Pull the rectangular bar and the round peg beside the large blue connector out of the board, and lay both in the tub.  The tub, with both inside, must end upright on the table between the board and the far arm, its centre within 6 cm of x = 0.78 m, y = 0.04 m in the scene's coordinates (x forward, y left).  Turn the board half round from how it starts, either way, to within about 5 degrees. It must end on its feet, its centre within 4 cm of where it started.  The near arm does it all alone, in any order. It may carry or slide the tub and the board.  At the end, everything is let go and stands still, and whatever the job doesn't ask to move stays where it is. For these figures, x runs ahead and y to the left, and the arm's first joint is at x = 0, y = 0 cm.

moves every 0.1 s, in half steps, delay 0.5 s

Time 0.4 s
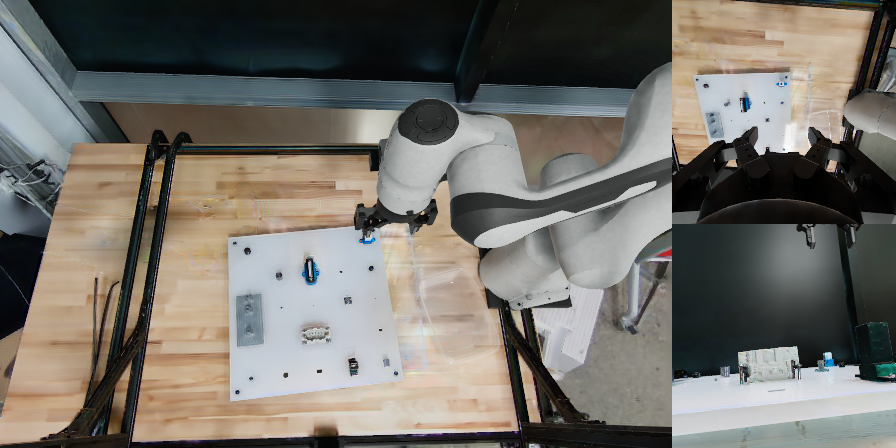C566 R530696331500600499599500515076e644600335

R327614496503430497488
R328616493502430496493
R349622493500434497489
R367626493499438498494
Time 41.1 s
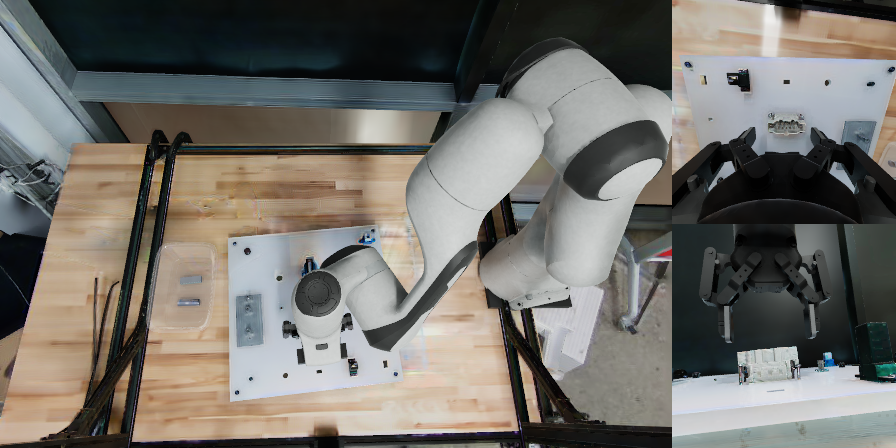C566 R500748294500600500401500487085e576607334

R492514494
R492514494
R492514494
R490512495
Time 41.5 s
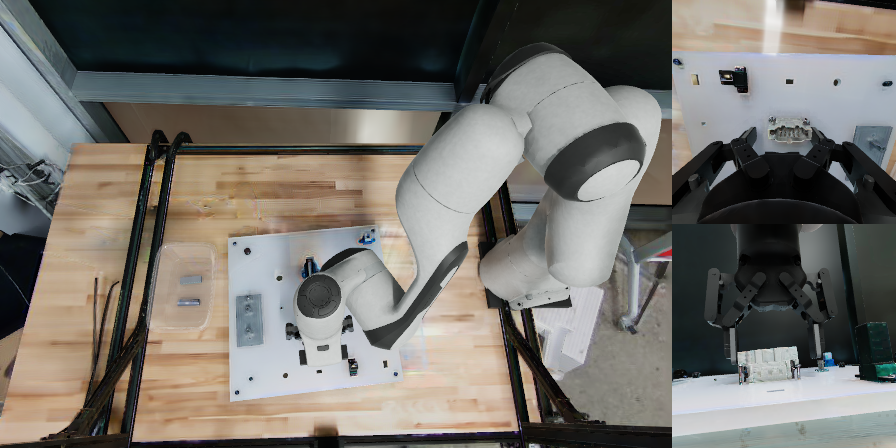C566 R499751293499600499401499487073e573609335

R490510495
R492504497
R494500500
R498496501502498499460
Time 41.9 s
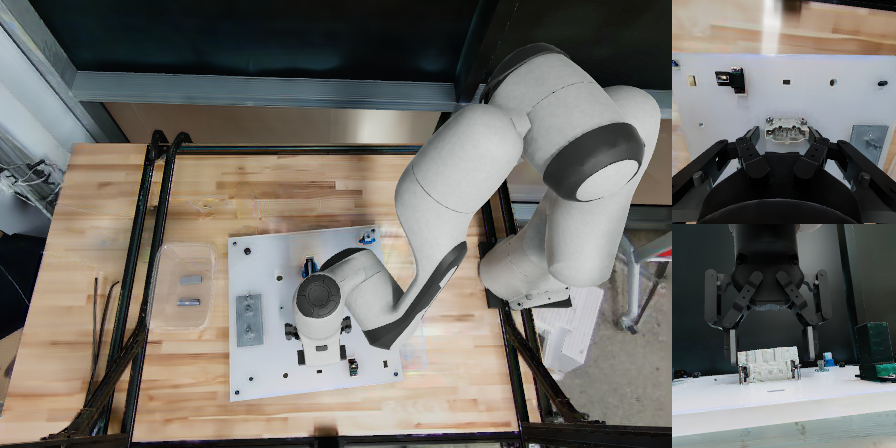C566 R499752293499600499401499488073e572610335

R503496503503498500460
R504496502503498500460
R503496500501498502460
R503496500500498500460
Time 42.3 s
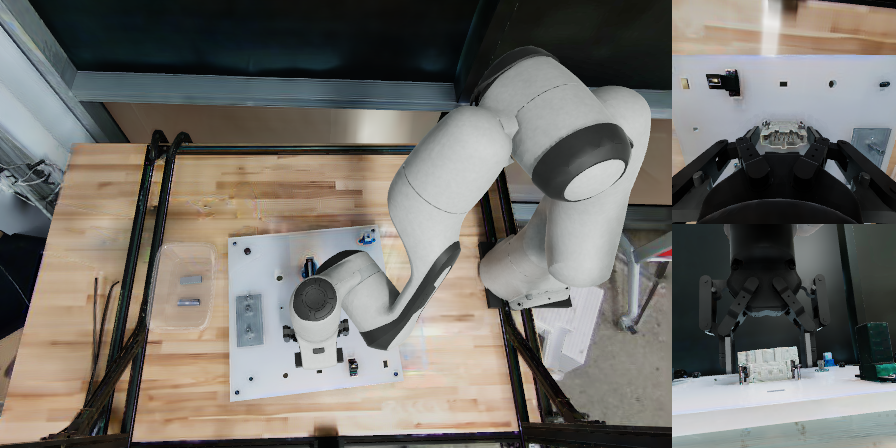C566 R498754292500600499401500489073e570611335

R503496500500498500460
R503496500
R503496500
R503496500
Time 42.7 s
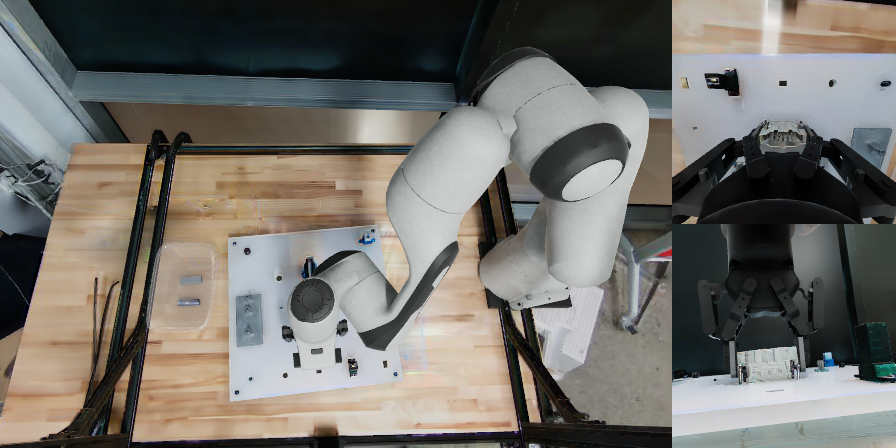C566 R498754292501600500401501489061e570611336

R503496500
R503484500
R503472500
R503460500
R501448502
R500450503
R497452503
R495456504
R494458505
R494460505
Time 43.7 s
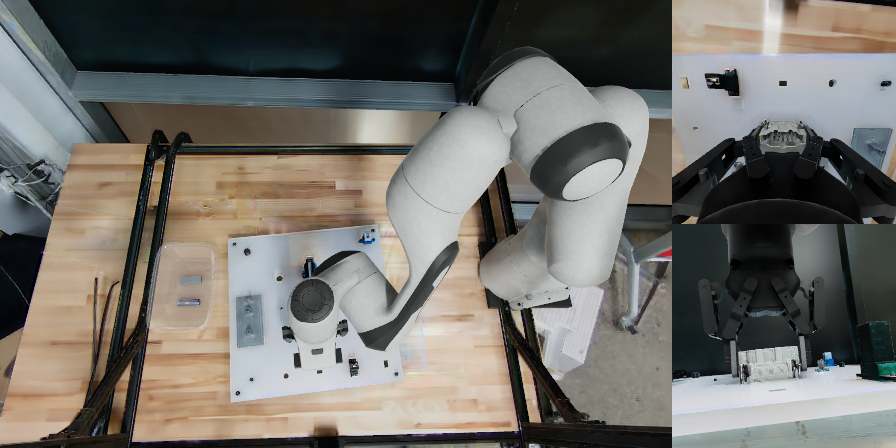C566 R499753292502600500401502488061e570611336

R494460505
R494464505
R494472505
R495482504
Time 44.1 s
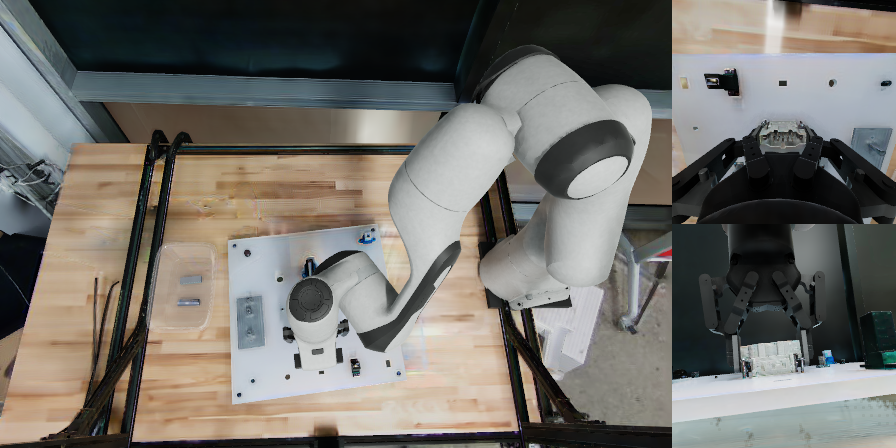C566 R499752292502600499401502487061e571610336

R497492503
hold
R496504501
R494504500
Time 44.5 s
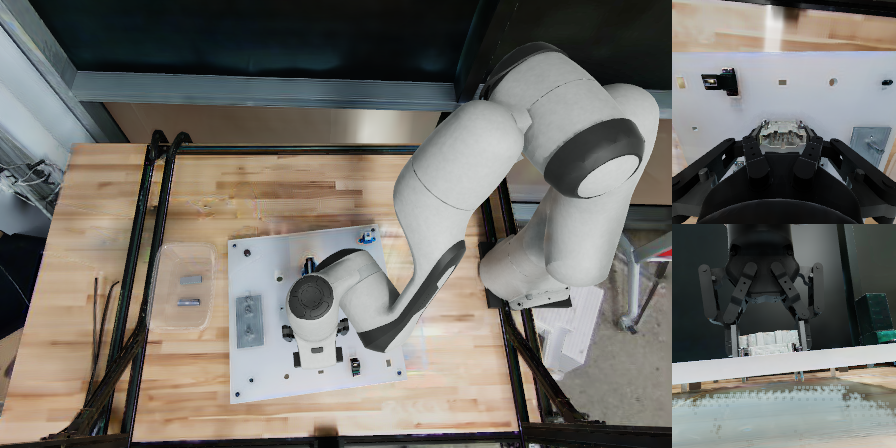C566 R499748292501600500401501488061e574609335

R494504500
R494504500
R494504500
R494504500
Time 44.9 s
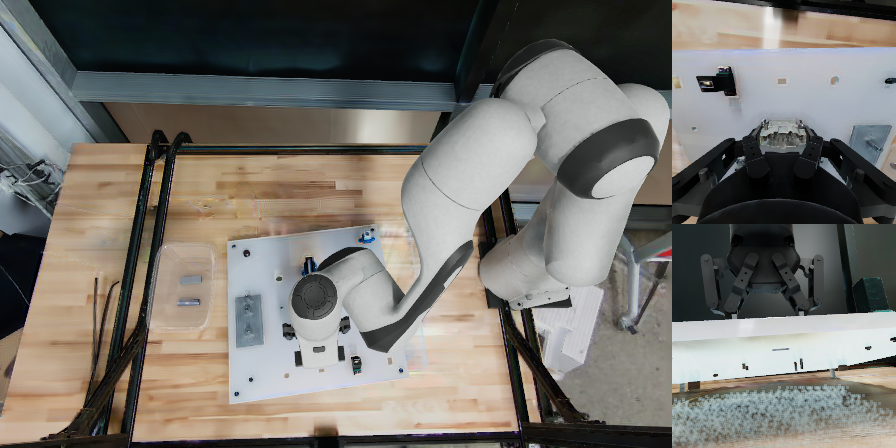C566 R499747293500600500401500488061e576608335

R494504500
R496504498
R496504498
R496508501498504501490
R496510501498506501490
R497510505498514501490
R499510511500522500490
R502510517500534500490
R505510524500544500490
R509510529500556500490
R515508532500564500490
R520506536500570500490
R524504537500572500490
R527500537501574502490
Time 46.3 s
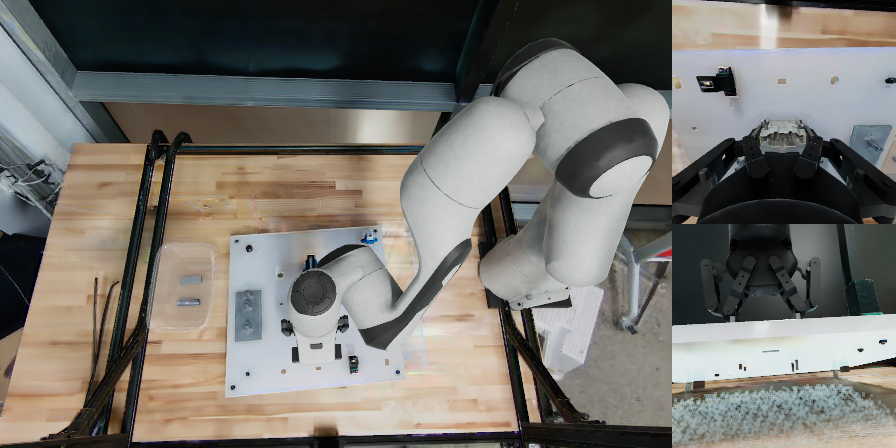C566 R498747295500600500400500497061e575608335

R528498539501574502490
R530496538503574503490
R529494536503572503490
R527492535503572503490
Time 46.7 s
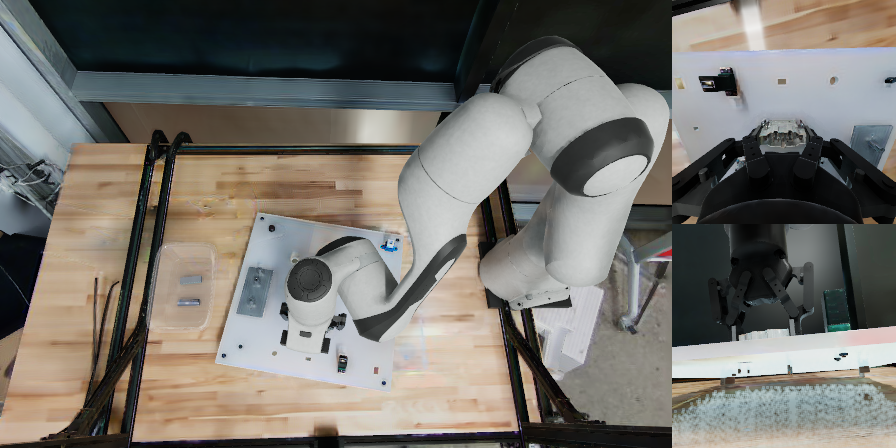C566 R497748300501600499403501525061e576608336

R526490533503572503490
R523490533503572503490
R523490533504572505490
R520490533504572505490
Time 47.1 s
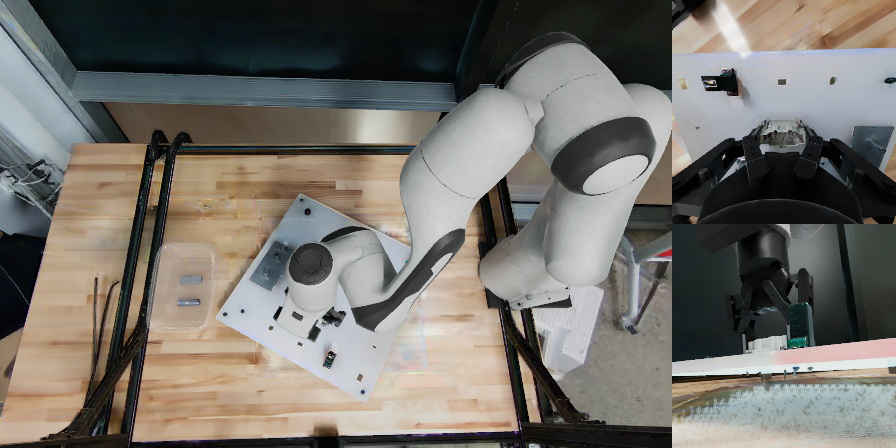C566 R499749306502600499417502555061e577607336

R519490531504572505490
R516488528504572505490
R514486528504572505490
R514486528504572505490
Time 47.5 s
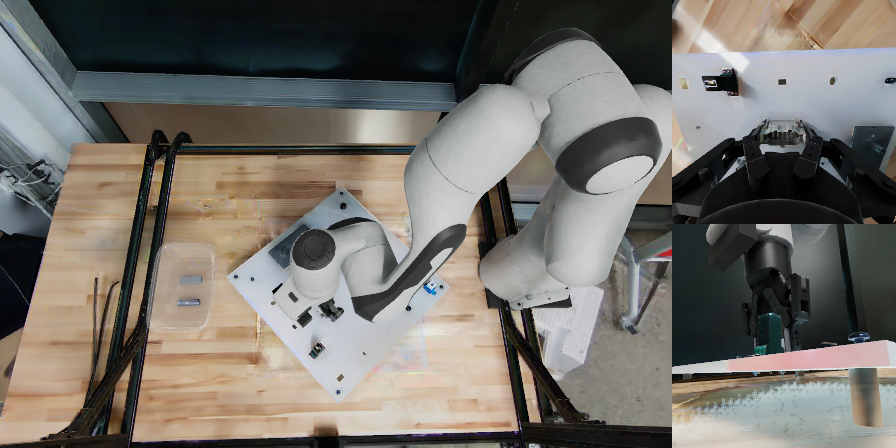C566 R500749312502600499438503579061e578606336

R514486528504572505490
R514486528504572505490
R514486528504572505490
R512486526504572505490
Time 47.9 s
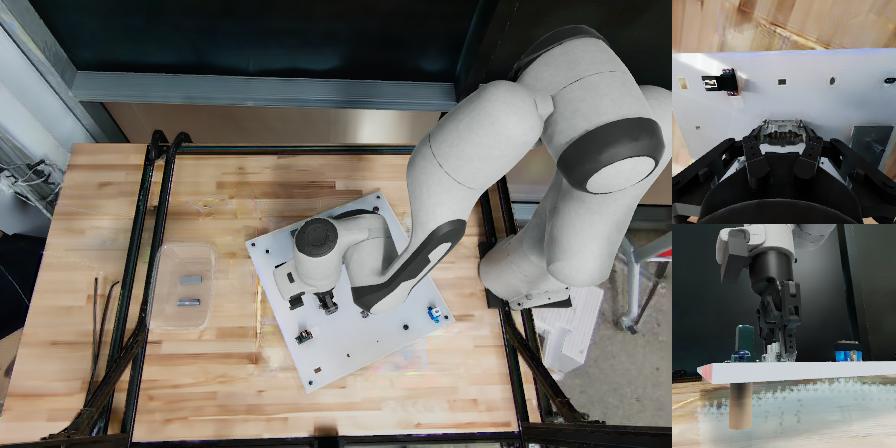C566 R501750318502600499467502594061e579605336

R511486528504572505490
R512486526504572505490
R512484526502572506490
R511484525502572506490
